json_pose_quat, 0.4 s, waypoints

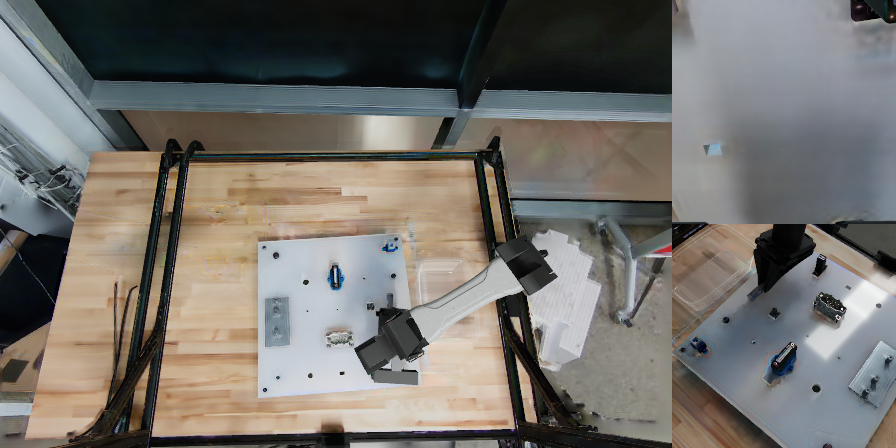R 321 93 77, -1 -23 -97, 100 -6 0, 13. Camera 471 268 1065, -2 -37 -93, -100 1 2
{"arm": {"position": [0.321, 0.093, 0.077], "rotation": [0.081, 0.724, 0.680, -0.083], "gripper": 0.013}}

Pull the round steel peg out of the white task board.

{"arm": {"position": [0.318, 0.088, 0.055], "rotation": [0.121, 0.679, 0.715, -0.117], "gripper": 0.000}}
